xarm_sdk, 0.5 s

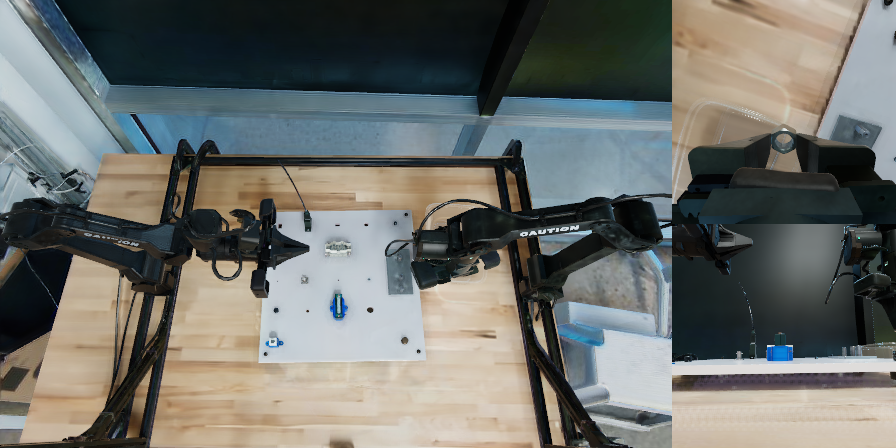R 224 -10 98, 0 0 -100, 95 30 1, 23. Camera 474 299 1033, 1 -43 -90, -100 0 -1
arm.set_servo_cartesian([224.5, -10.2, 97.9, 179.7, -0.2, 107.3])
arm.set_gripper_position(249)

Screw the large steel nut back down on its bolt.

arm.set_servo_cartesian([260.4, 36.8, 98.1, 179.9, 0.0, 120.3])
arm.set_gripper_position(0)
